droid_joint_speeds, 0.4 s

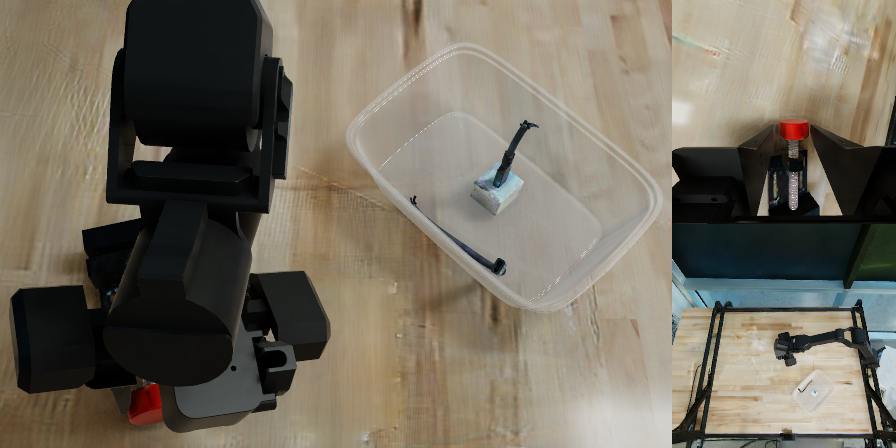R joints -4 123 88 -33 15 -25, 484 -76 29, 35 -28 -89, 25 -89 38, 42. Camera 637 38 556, -47 1 -88, -1 100 1

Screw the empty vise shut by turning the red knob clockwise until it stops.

[-0.24, 0.20, 0.46, -0.51, -0.66, -0.04, 0.51]
